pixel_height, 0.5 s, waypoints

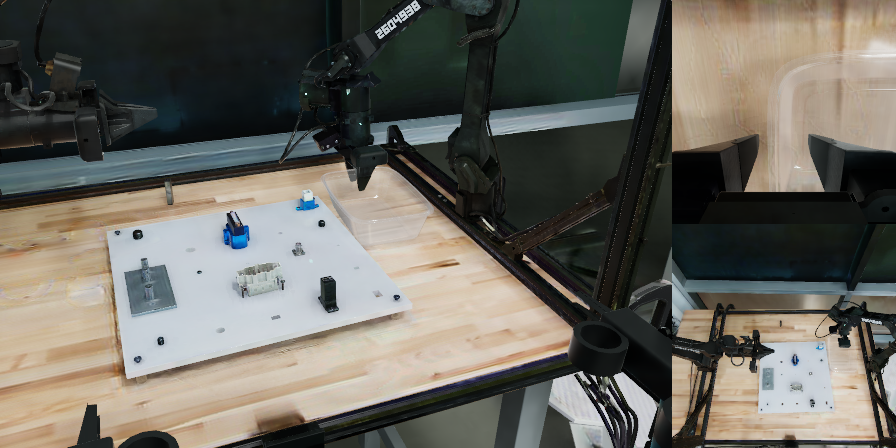R 42 482 1095, 4 100 -2, 30 -3 -95, 45. Camera 522, 0 47 88, 100 0 0

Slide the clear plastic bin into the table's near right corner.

R358181040500500500455
